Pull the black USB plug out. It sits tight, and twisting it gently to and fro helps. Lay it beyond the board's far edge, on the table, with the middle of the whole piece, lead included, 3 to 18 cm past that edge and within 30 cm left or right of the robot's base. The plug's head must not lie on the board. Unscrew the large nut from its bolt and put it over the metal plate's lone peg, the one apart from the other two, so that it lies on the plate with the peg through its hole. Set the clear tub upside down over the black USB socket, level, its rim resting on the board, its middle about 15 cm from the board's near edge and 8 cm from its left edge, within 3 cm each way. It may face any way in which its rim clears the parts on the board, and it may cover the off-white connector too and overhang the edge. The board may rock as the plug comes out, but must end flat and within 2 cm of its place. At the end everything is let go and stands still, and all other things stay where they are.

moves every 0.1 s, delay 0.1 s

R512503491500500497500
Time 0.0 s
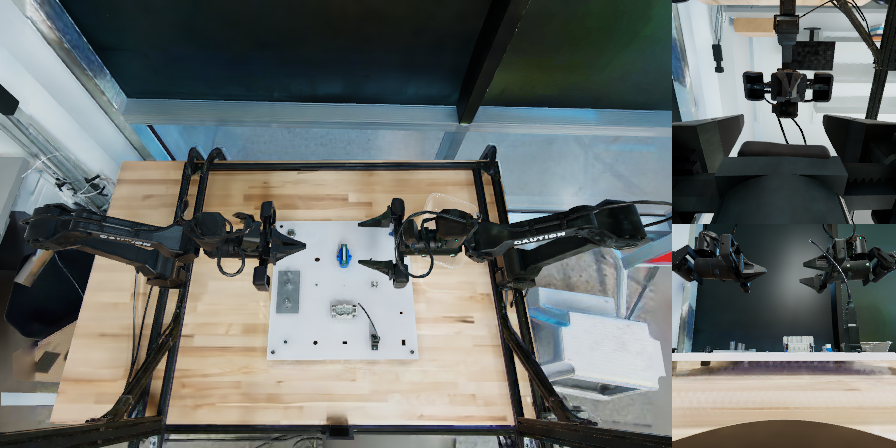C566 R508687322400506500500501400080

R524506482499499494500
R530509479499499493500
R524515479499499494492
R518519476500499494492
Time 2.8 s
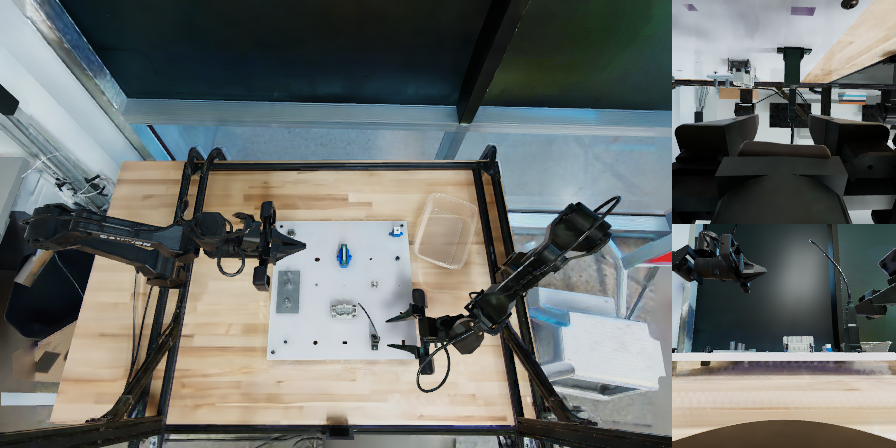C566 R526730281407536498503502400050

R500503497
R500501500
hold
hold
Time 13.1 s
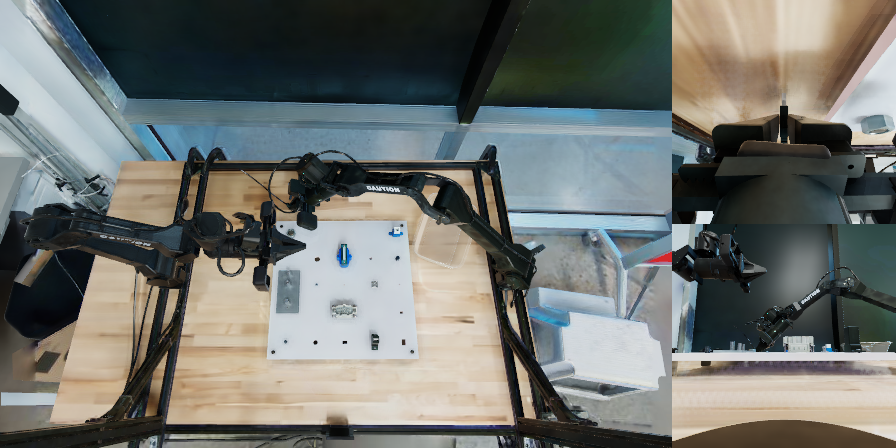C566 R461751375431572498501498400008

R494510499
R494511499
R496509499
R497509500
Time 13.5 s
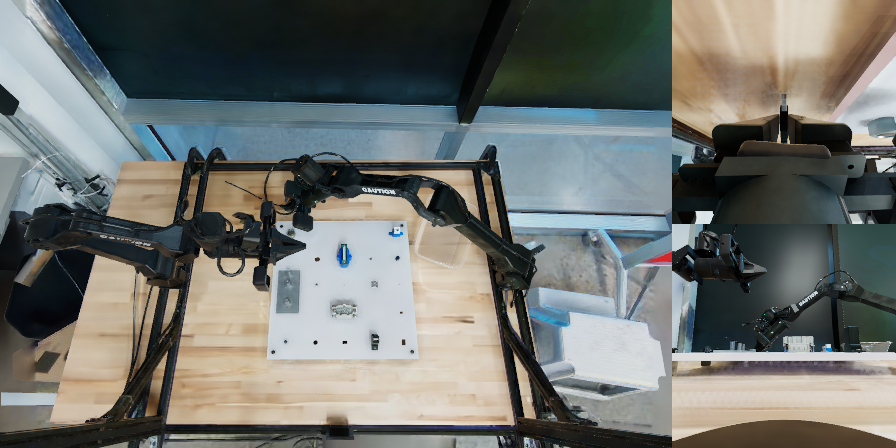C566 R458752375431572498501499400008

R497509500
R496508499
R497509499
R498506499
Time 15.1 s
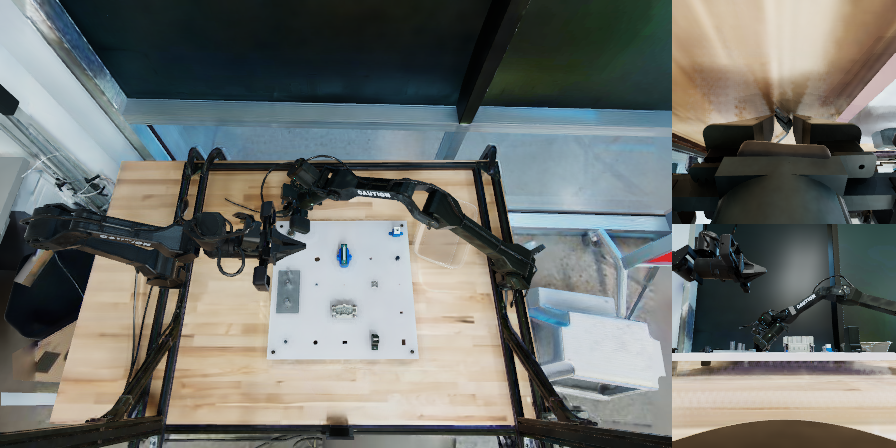C566 R457755374432573497502497400020

R515475501501505504517
R523458500501510508510
R519458491502515509510
R512470481501516507506
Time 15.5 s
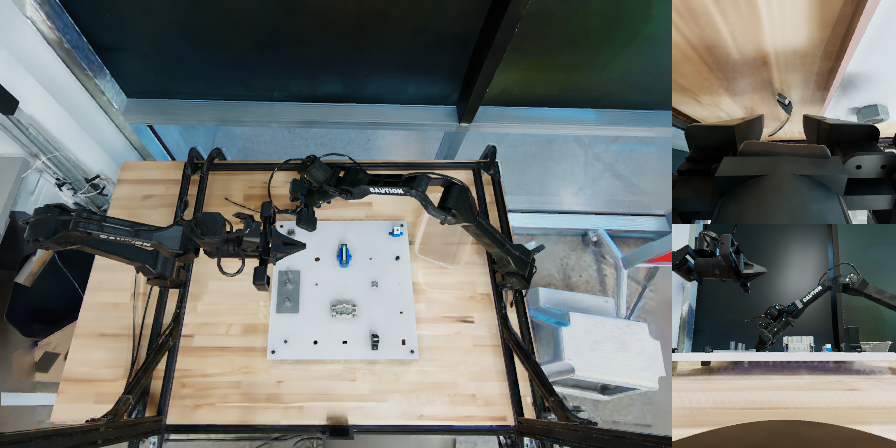C566 R463746374429570504492498400040

R503486472501517504505
R498494472500515503500
R497497475501513502500
R498497486501507501500
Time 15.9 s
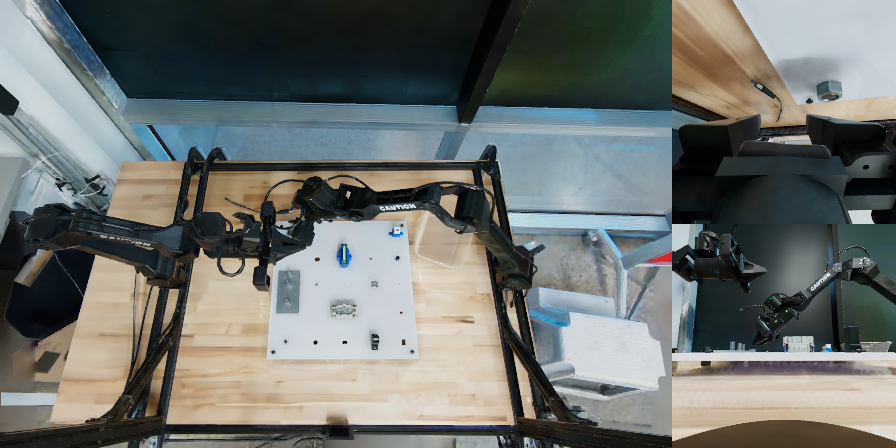C566 R464742363429567521471499404046

R498497488500505501500
R497495490500506502500
R497498487500506501500
R498497490501505501500
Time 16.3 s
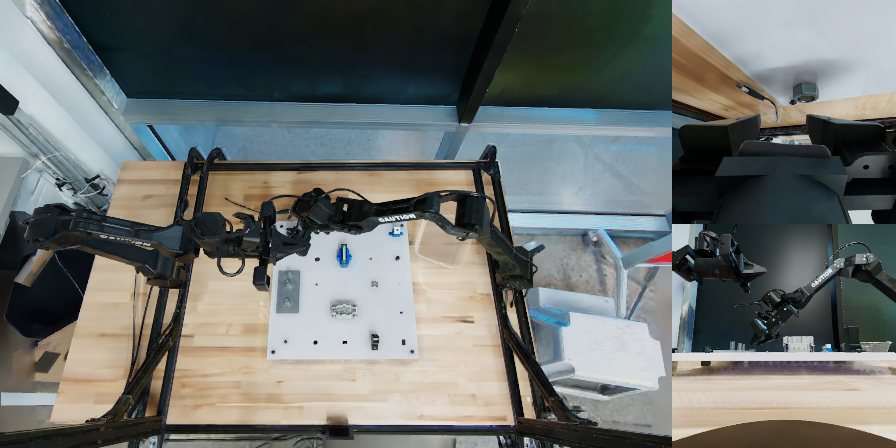C566 R464742358430566527463499407046

R499497493501504501500
R498497493500504501500
R498498494500503501500
R498497495500503502500
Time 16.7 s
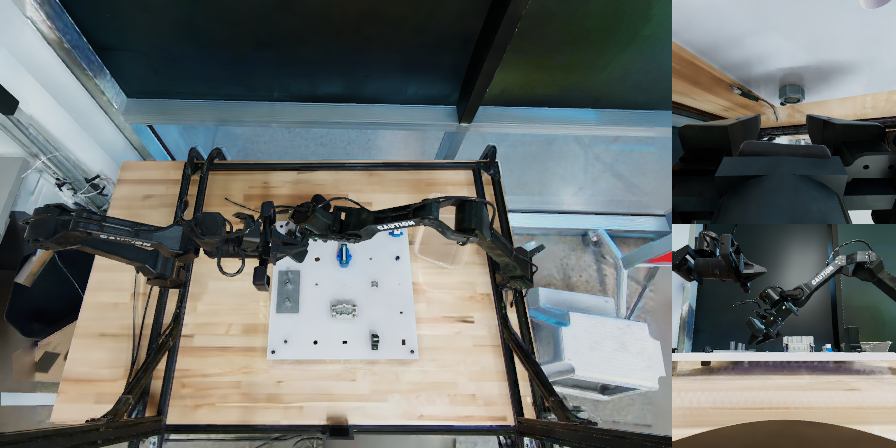C566 R463742355432566532458500409046

R499497494500503501500
R499497495
R498496497
R498496499
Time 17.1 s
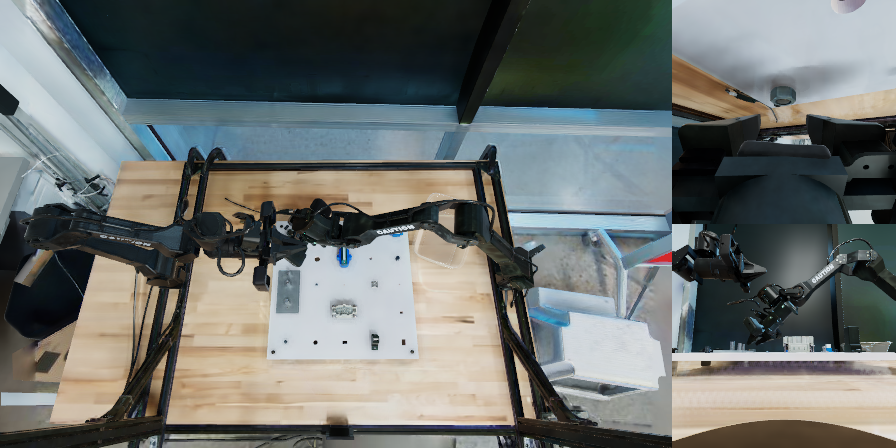C566 R463742353433566534455500411046

R499497501
R499497501
R499496501
R500497500
R500498500
hold
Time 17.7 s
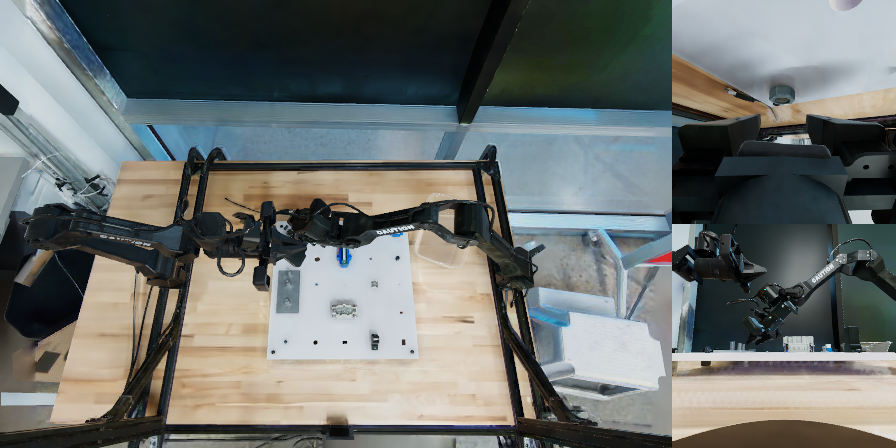C566 R463742353433566534455500411046

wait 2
R500502500500503500500
R499504499500505501500
R499505499500505500500
R500506500500504500500
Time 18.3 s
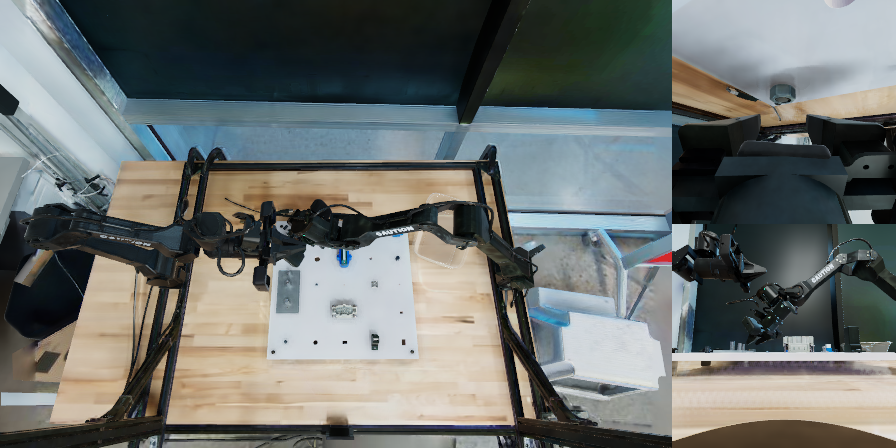C566 R463742353434565537451500413046

R500506500500505500500
R500506500500504500500
R500506500500504500500
R500506499500505500500
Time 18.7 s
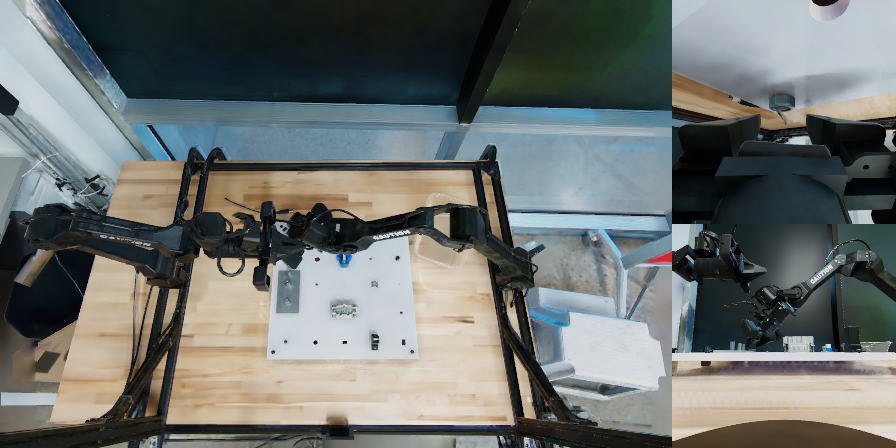C566 R463744353436565541446500416046

R500506500500505500500
R500506500500505500500
R500507501500505500500
R500505500500505500500
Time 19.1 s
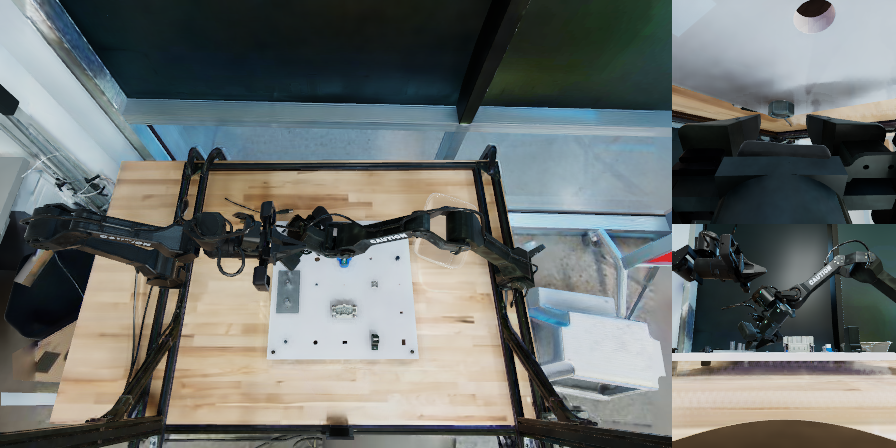C566 R463746353439565546441501420046

R500506500
R500506500
R500504500
R500504500
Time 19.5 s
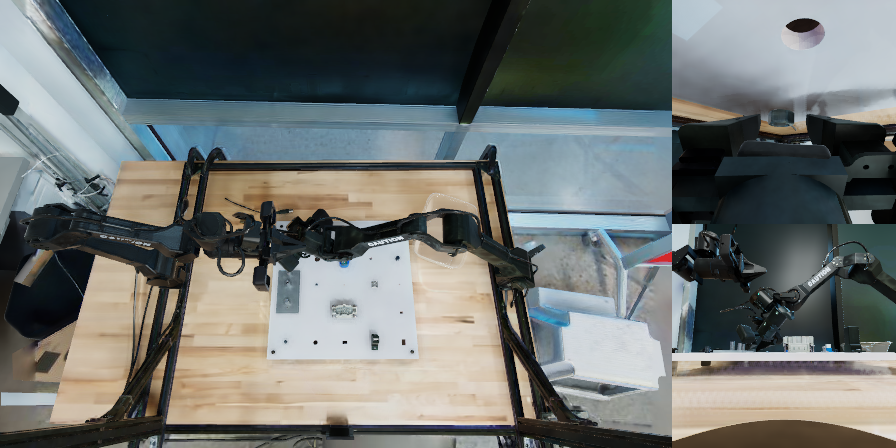C566 R463748353441565548438501422046

R500506500
R500507499
R500500500
R500500500
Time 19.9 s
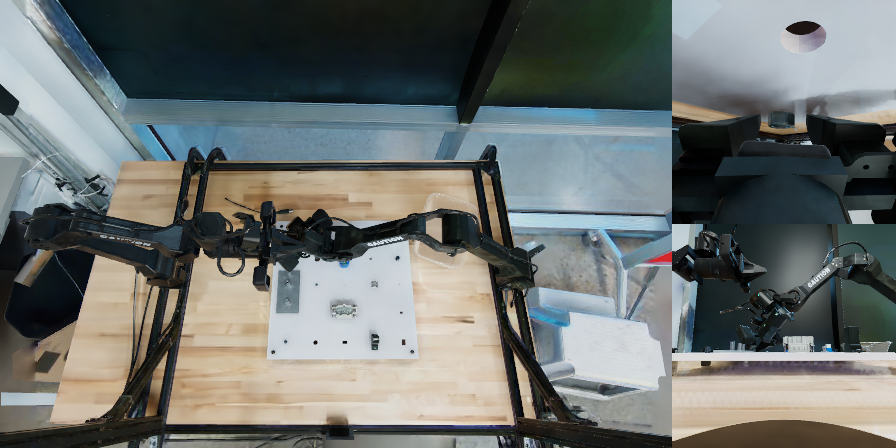C566 R462749353440564548438500422046

R500502499
hold
R501500500500500500489
R502500499500499500489
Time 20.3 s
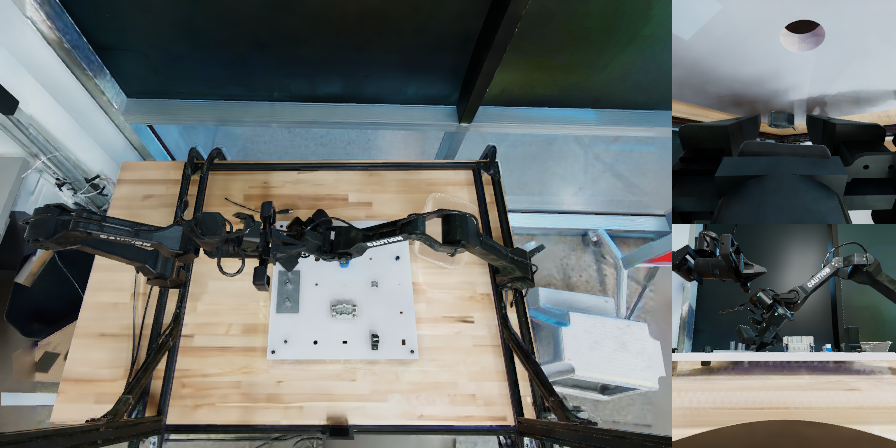C566 R462749353440564548438501422044

R502500500499499500460
R501500501500500500463
R500501500500500500474
R500500500500500500475
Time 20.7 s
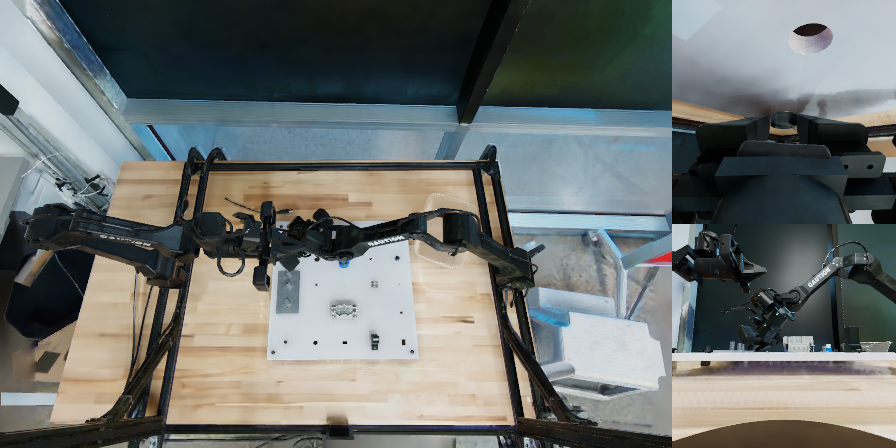C566 R463749353440564548438500422026

R500500500500500500475
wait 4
R500500500500492500490
R500500499500484500490
R501501500500480499490
R500501499500480499490
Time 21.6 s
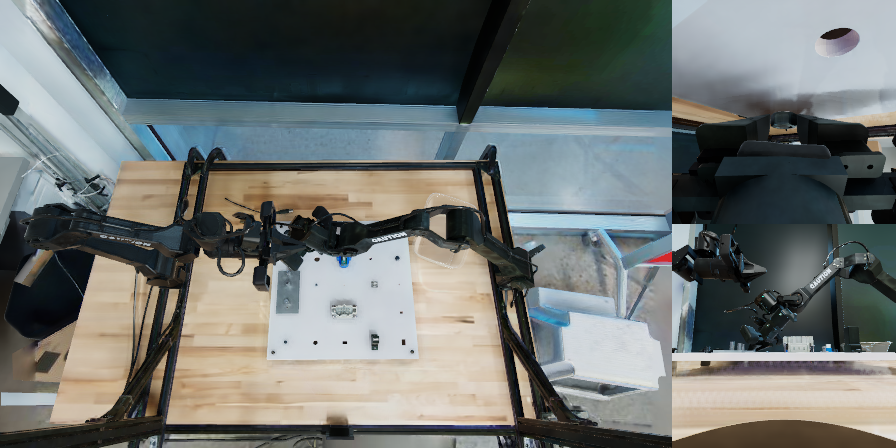C566 R463749353434564539449500414026

R500501500500480500490
R499499499500480500490
R500500499500480500490
R500500499500480500490
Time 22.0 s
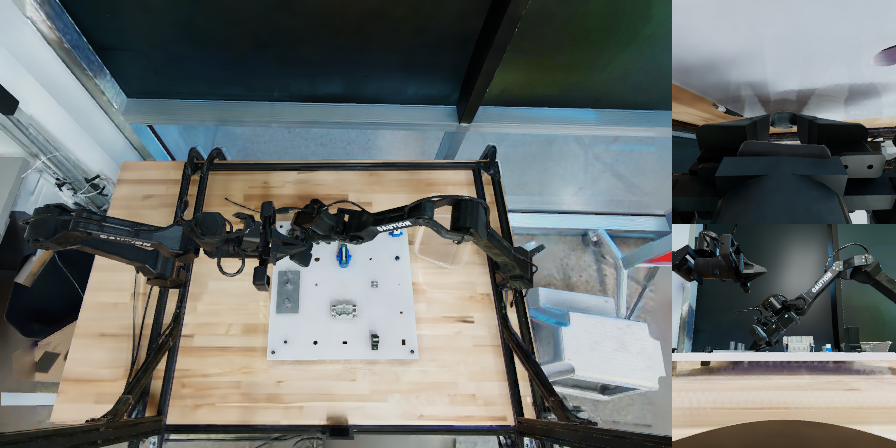C566 R463749353426565519474499403026

R500500499500480500490
R500499499500481500490
R500499499500480500490
R500499499500480500490
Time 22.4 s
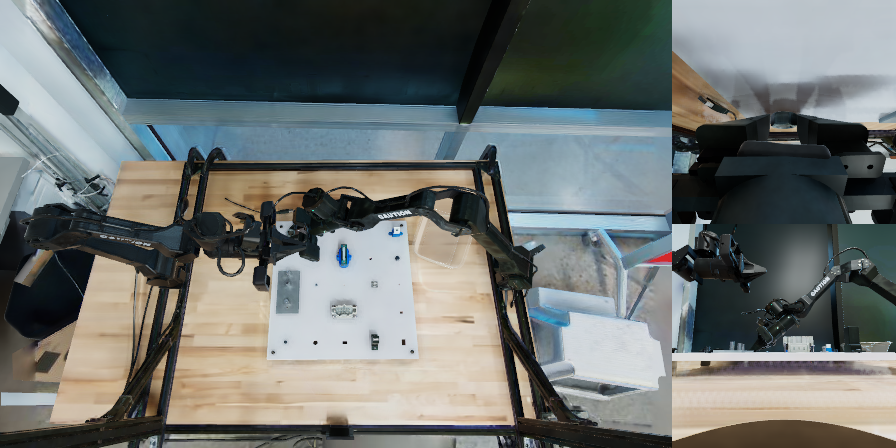C566 R463748353424565498501498400026

R500500500500480500490
R500500499500480500490
R500499499500480500490
R500499499500480501490
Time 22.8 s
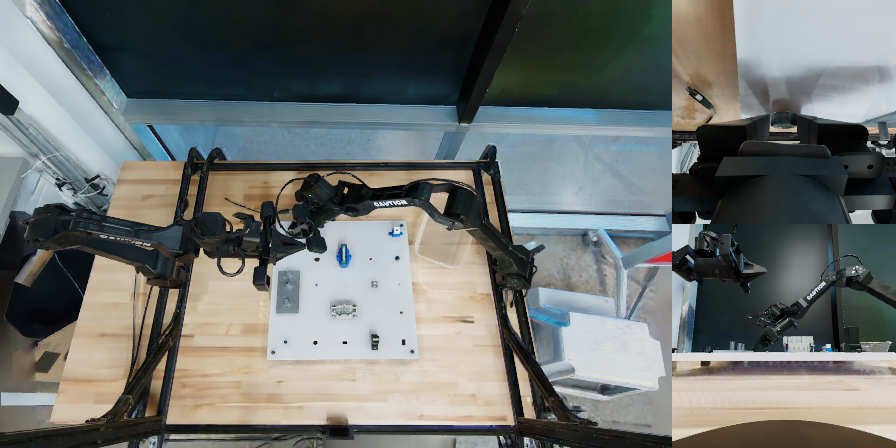C566 R463748353427565476528497404026

R500499499500480501490
R500499499500480500490
R500499499500480500490
R501500499500480500490
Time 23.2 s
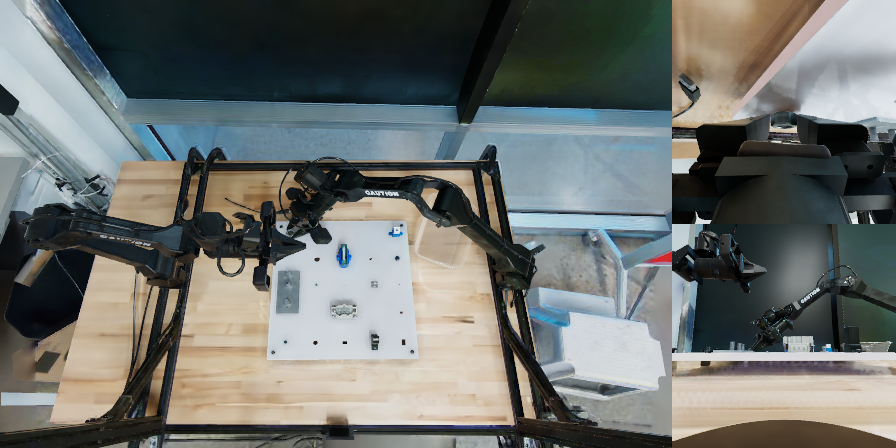C566 R463748353436564457553496415026

R501498499500488500490
R500496499500496500490
R500496499
R500496499
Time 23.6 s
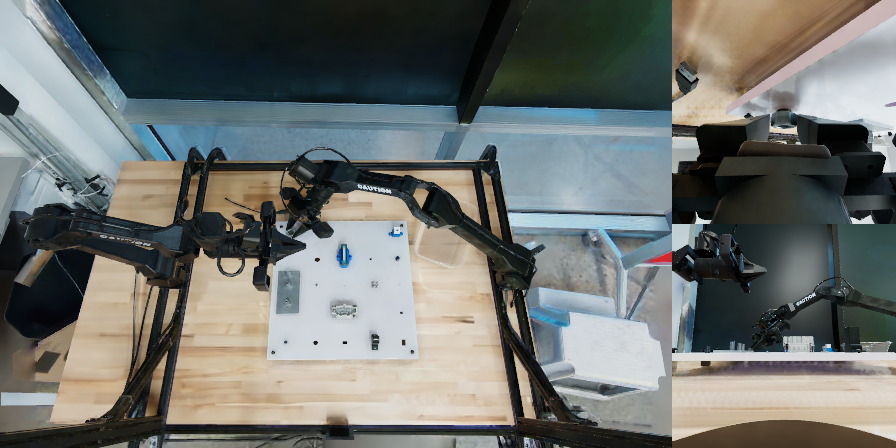C566 R464747353443564448565496424026

R500497499
R499498500
hold
hold
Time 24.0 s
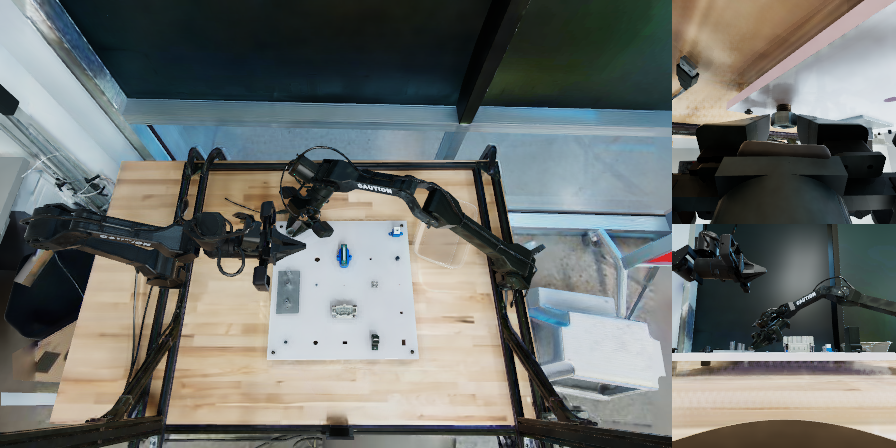C566 R464746353443564448565496424026

hold
hold
R500487499500506501490
R500478499500513500490
R505480486500517500490
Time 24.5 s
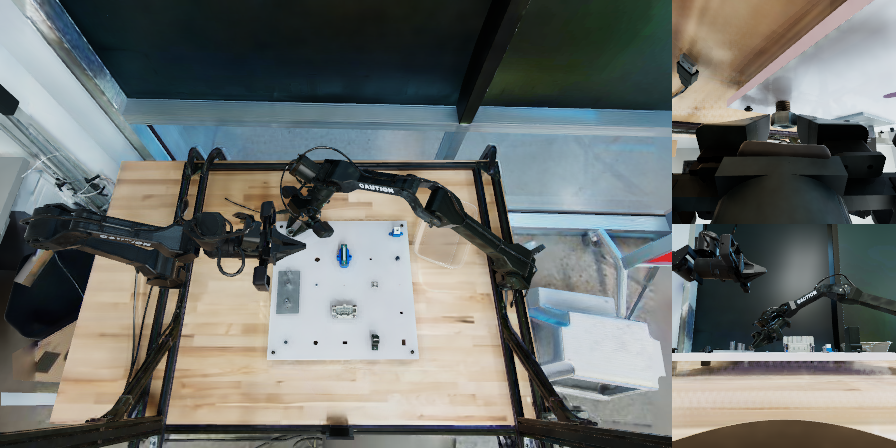C566 R464744352440563451561496421026

R509487476500518500490
R511496468500516500490
R511499467500515500490
R510500473500513500490
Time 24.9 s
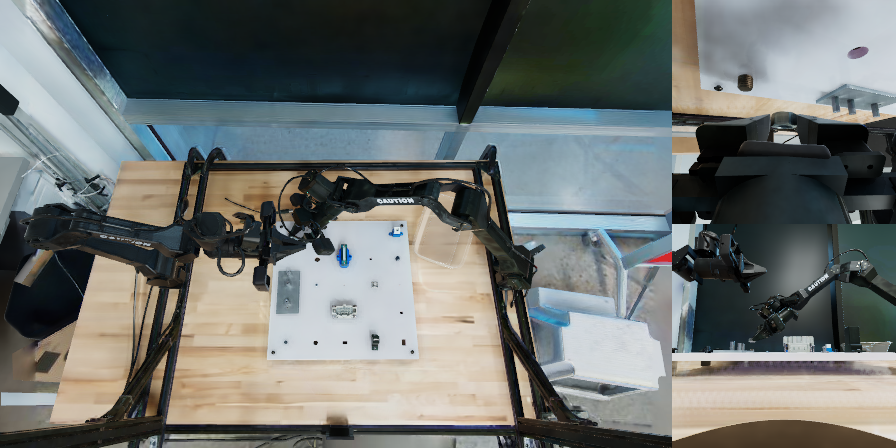C566 R467739342431564466541496409026

R507500472501512500490
R505500469500513500490
R504500470500511500490
R501500470500511500490
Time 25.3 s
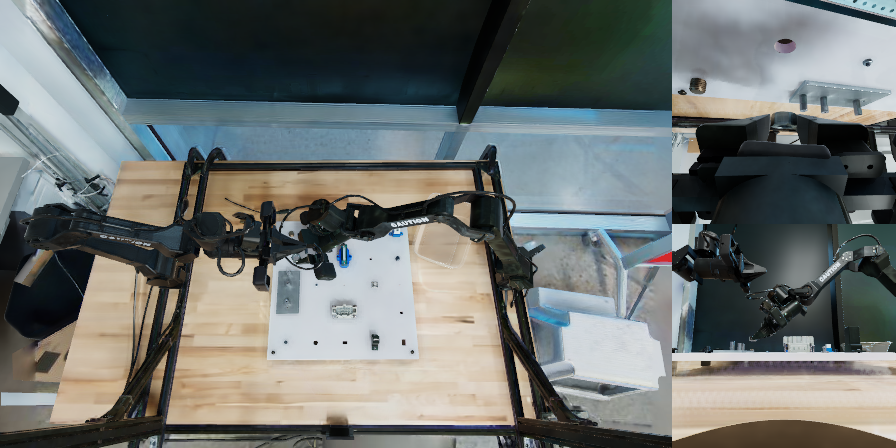C566 R469739329427564479526497403026

R499499469501511500490
R498499470500511500490
R497499472500510500490
R496500474500510500490
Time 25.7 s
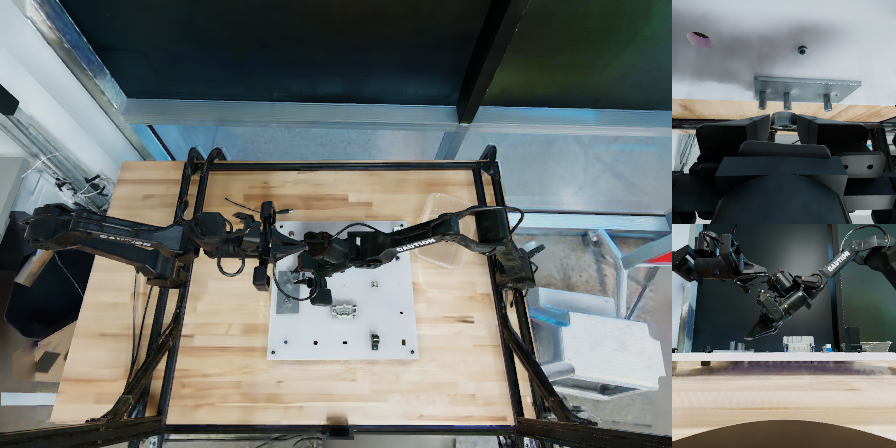C566 R469739317424565489512498401026

R495500477500509500490
R496500483500507500490
R495502489500504500490
R494502492
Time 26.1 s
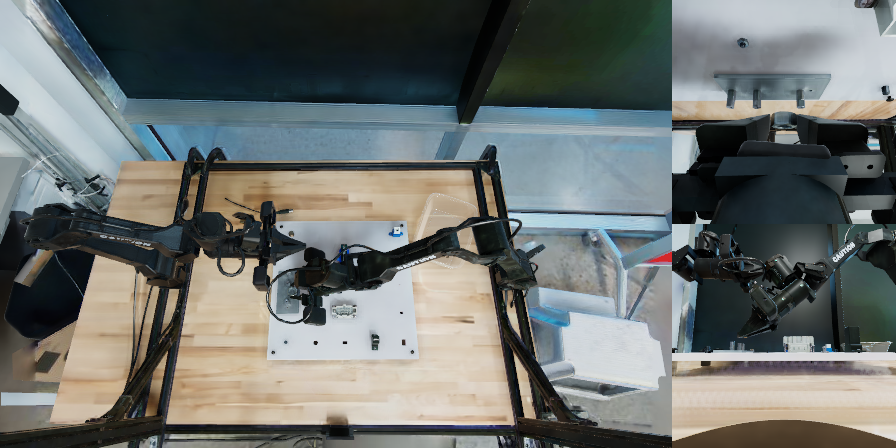C566 R467739308424565497502498400026

R493502494
R494501495
R495501495
R496501497
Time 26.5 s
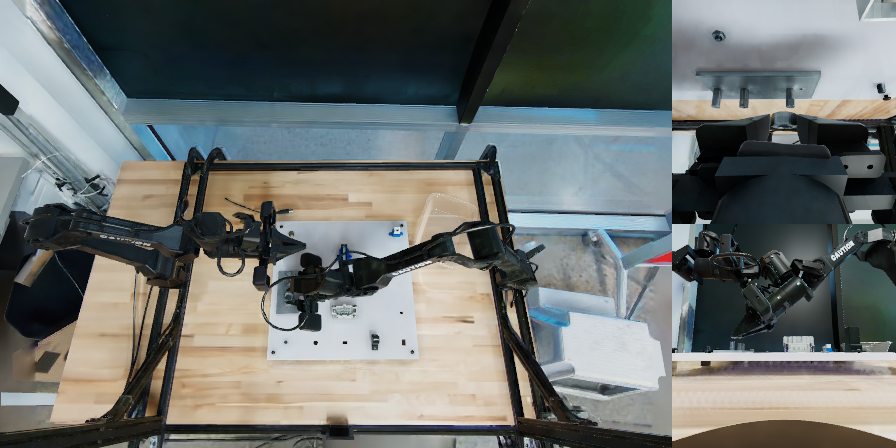C566 R465740305424565498501499400026

R496501496
R496501497
R496501497
R498500498
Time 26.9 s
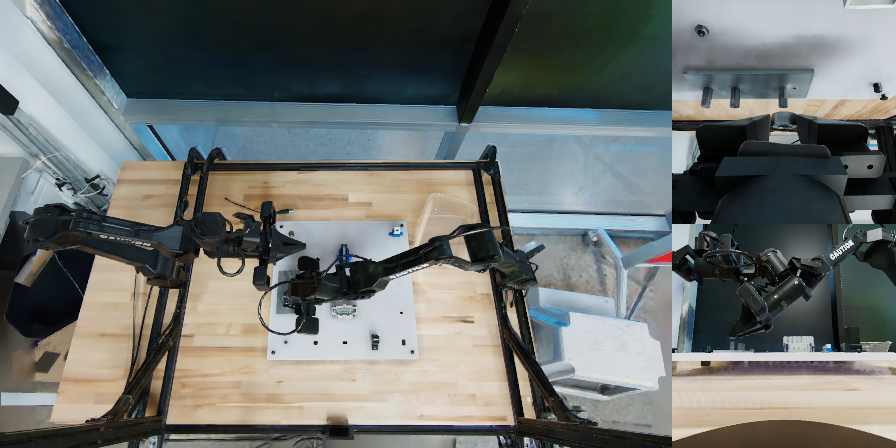C566 R463740303424565498501499400026

hold
R500499502
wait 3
R501501501
R503502501
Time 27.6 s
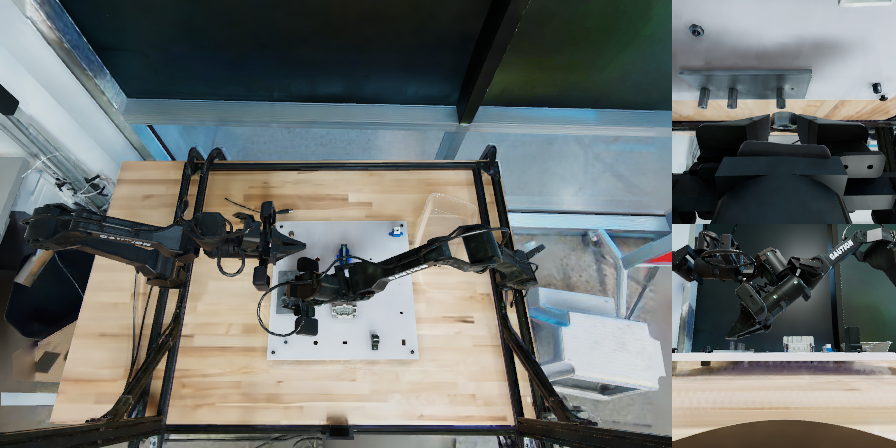C566 R463740303424565498501499400026

R502504500
R501505499
R500503500
R500505500
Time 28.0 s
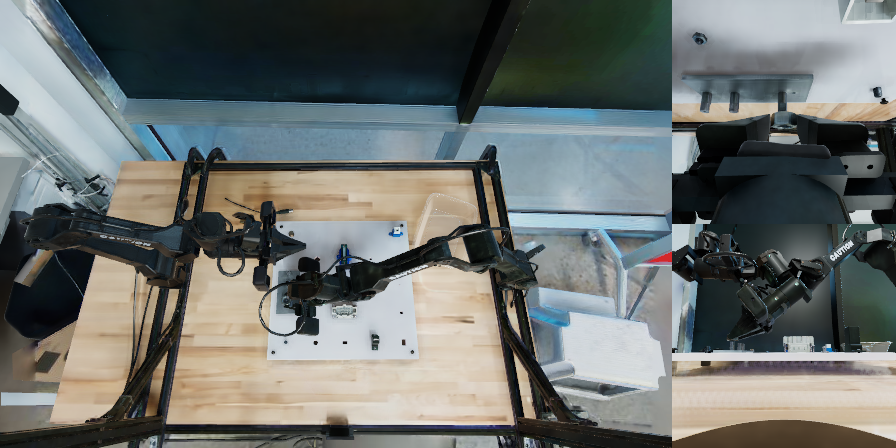C566 R464742303424565498501499400026

R500505500
R500507500
R500507499
R500506500
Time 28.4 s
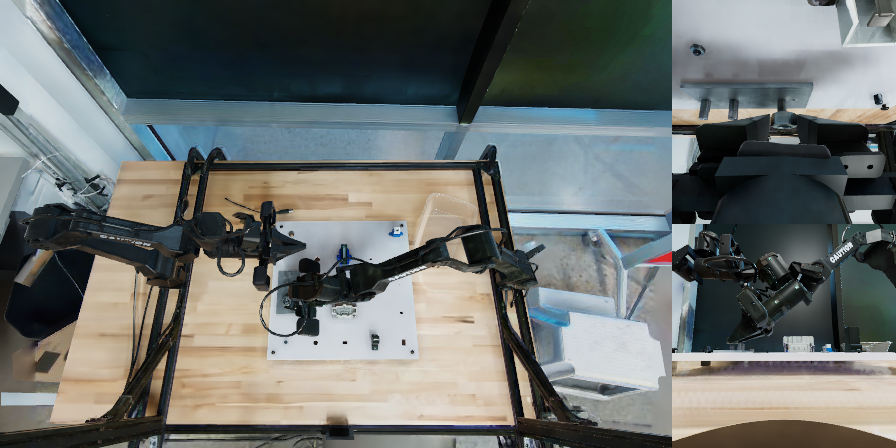C566 R464744303424565498501499400026

R500506500
R500506500
R500506500
R500505500
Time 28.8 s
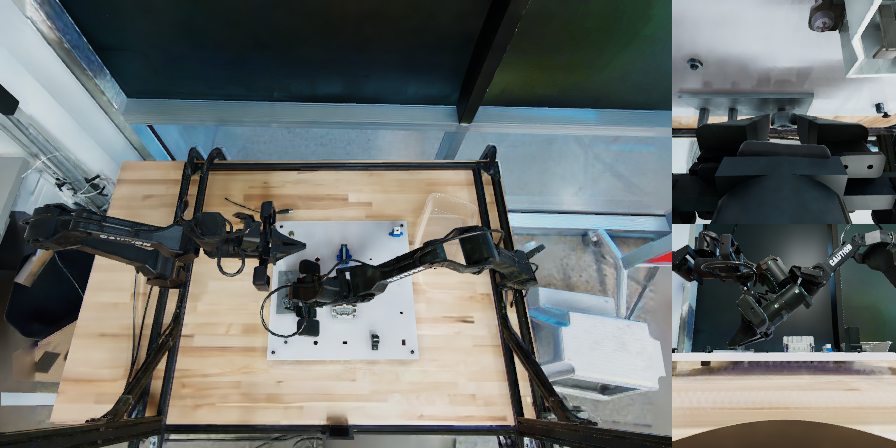C566 R464746303424565498501499400026

R500505501
R500505501
R500505501
R500505499
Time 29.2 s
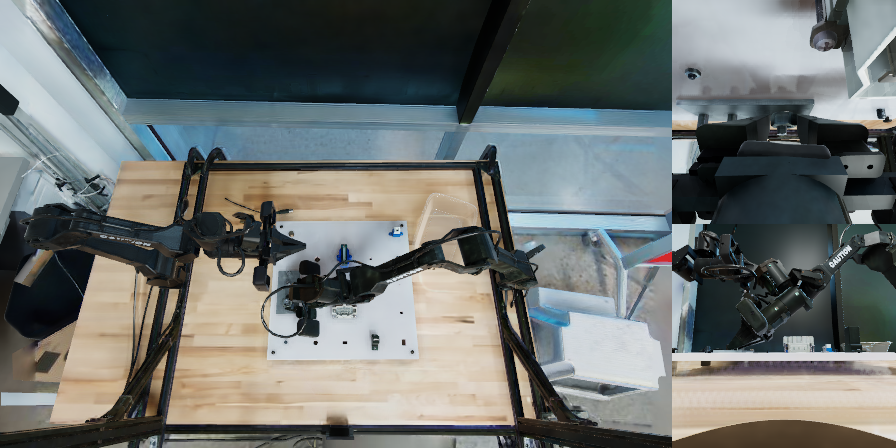C566 R464747303423564498501499400026

R500500500
R500500500
hold
hold
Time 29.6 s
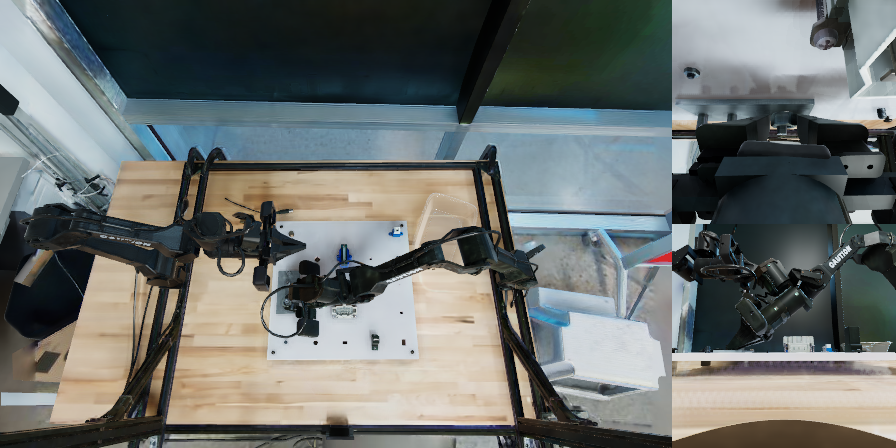C566 R463747303423564498501499400026

R500502500
R500500500500500500514
R500499500500500500508
R502492501500500501514
R505486500500500500507
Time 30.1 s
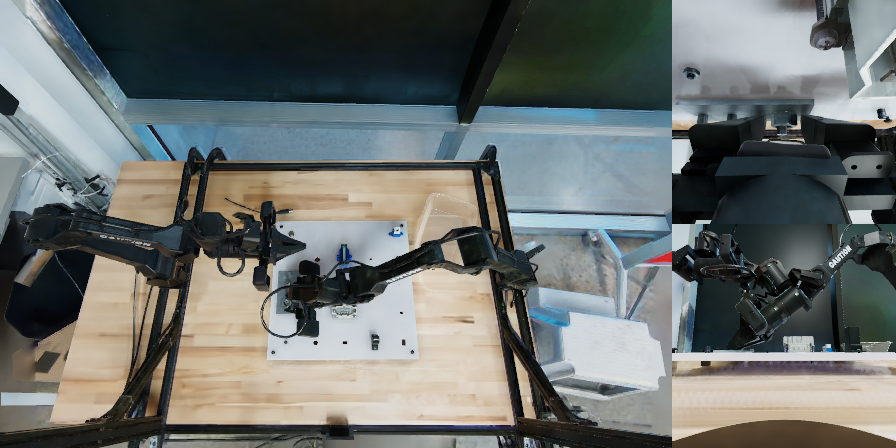C566 R464747303424564498501499400035

R515475499500500500507
R524466500
R532477503501502496506
R535492505502505491505
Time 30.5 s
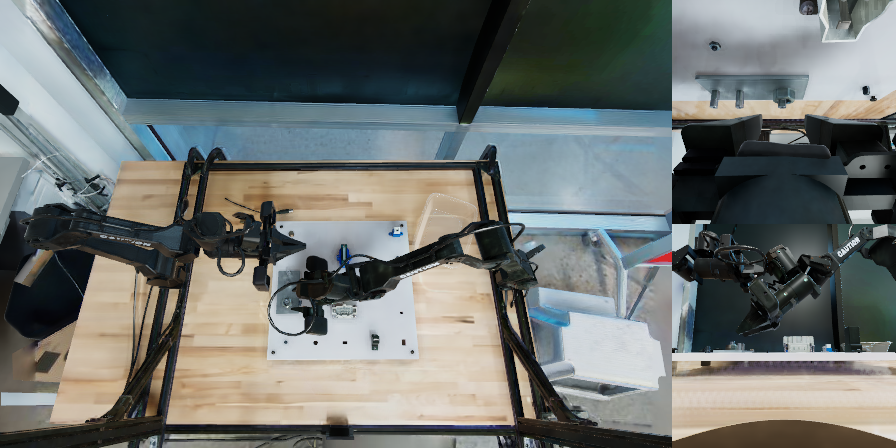C566 R470737303424565499501499400044

R536501506503506489500
R536500506503506489505
R536499507503506489505
R535500507503506489500
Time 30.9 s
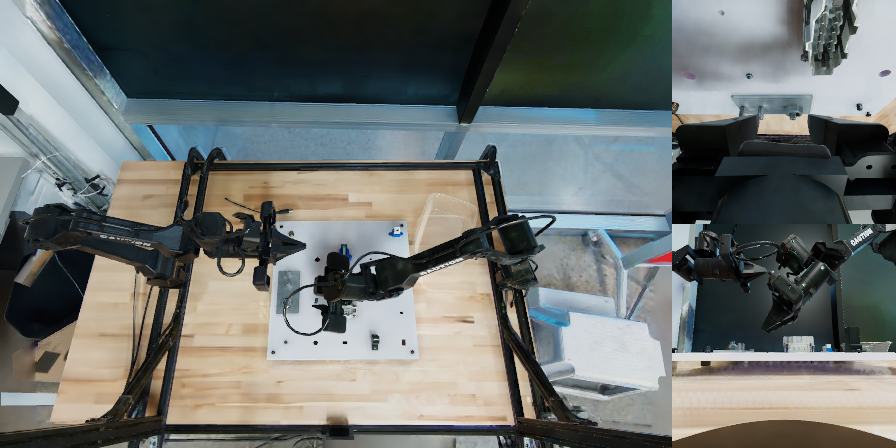C566 R484736306434575507493504400050

R535500506503505489505
R536499505503506490505
R536499505503506490500
R536500504502506490505
